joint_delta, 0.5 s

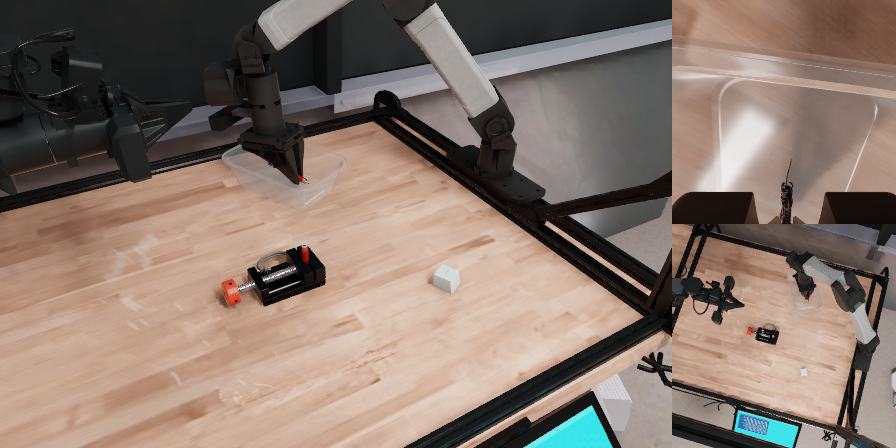R joints -32 130 97 -63 -3 25, 320 -170 28, -6 10 -99, -84 -54 0, 9. Camera 676 622 545, -39 -71 -59, -88 48 0

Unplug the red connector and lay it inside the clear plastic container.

R500513495506493499491
